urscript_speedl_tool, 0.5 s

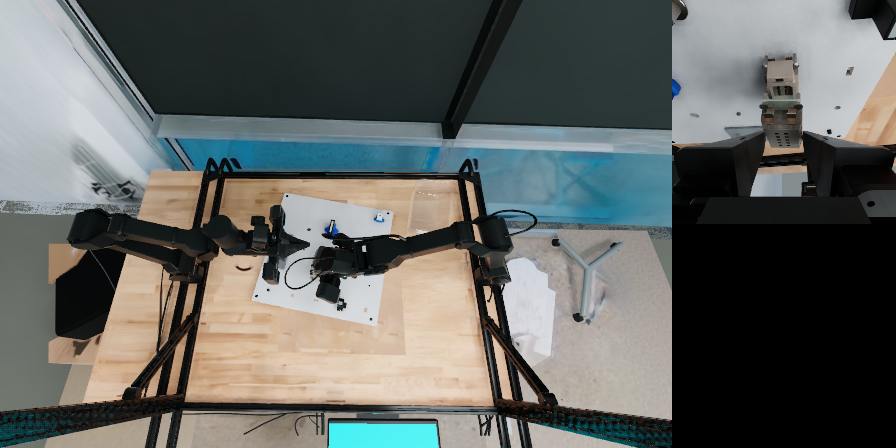R -47 914 282, -59 79 17, -28 0 -96, 33. Camera 1025, -1 91 42, 100 1 0

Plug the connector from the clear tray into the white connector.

speedl(in_tool([0.017, 0.001, 0.021, 0.00, -0.01, 0.01]), a=5)
rq_move(255)
